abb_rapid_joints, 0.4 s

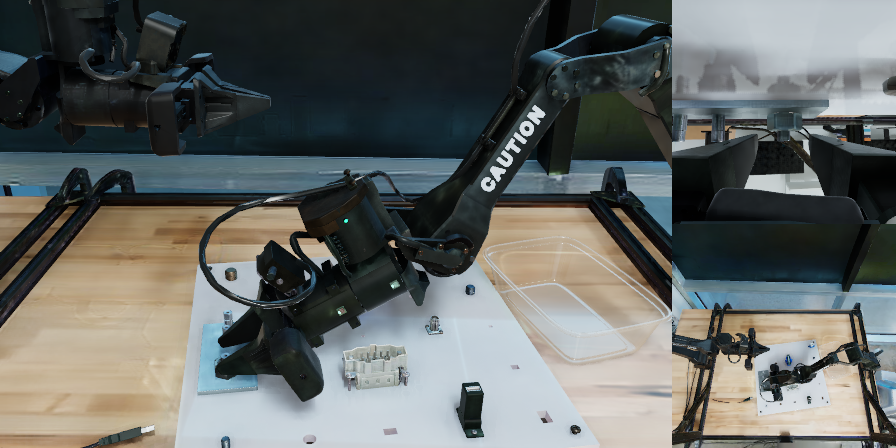R joints 12 128 71 31 5 2, 572 111 57, 88 12 -46, -13 99 1, 40. Camera 464 643 464, 0 -90 -44, -100 0 0
MoveAbsJ [12.4,128.2,71.4,30.7,4.6,2.1], vmax, fine, tool0;
g_MoveTo 39.9;

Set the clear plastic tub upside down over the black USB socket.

MoveAbsJ [8.7,113.3,65.2,15.4,-1.6,0.9], vmax, fine, tool0;
g_MoveTo 45.8;
